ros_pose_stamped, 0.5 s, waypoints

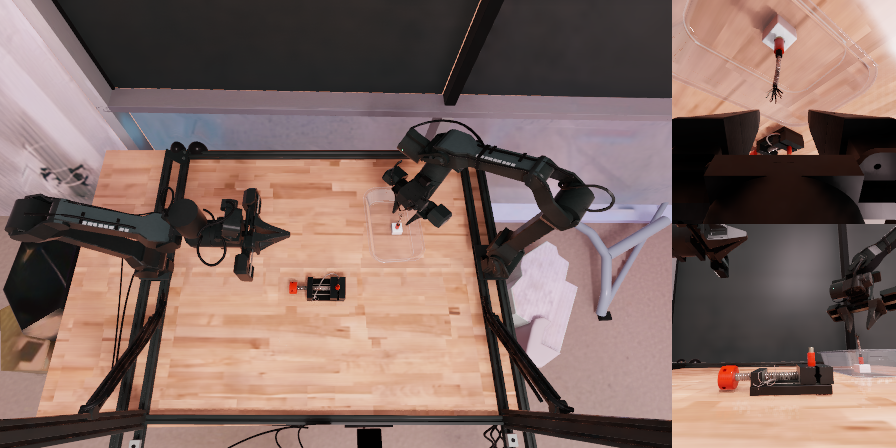R 257 -111 120, 36 34 -87, -67 74 1, 42. Camera 468 313 1031, -4 -40 -92, -100 1 4
pose: {position: {x: 0.2567, y: -0.1106, z: 0.1203}, orientation: {x: -0.348, y: 0.902, z: 0.098, w: 0.235}}
gripper: {position: 0.0425}

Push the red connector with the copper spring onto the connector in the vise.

pose: {position: {x: 0.2598, y: -0.1099, z: 0.0602}, orientation: {x: -0.347, y: 0.903, z: 0.098, w: 0.235}}
gripper: {position: 0.0278}
